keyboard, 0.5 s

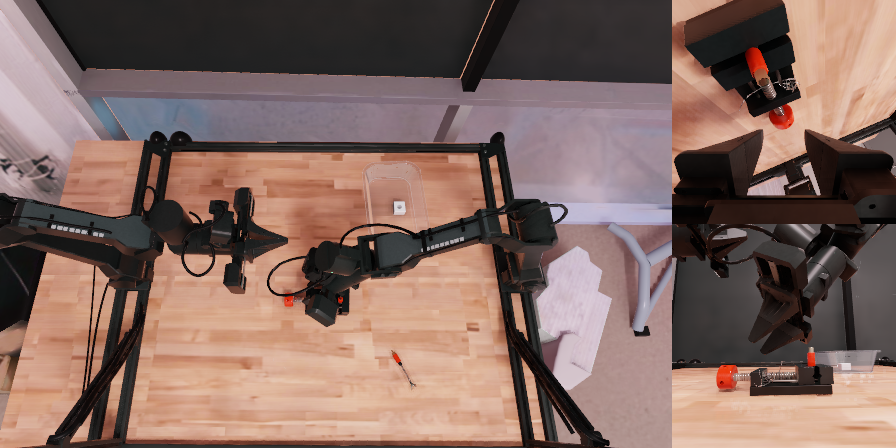R -14 970 252, -62 77 -13, -22 -34 -92, 40. Camera 1037, 4 92 40, 100 -4 0

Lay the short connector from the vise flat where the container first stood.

> d28 r10 s7 i13 e13 j9 x1
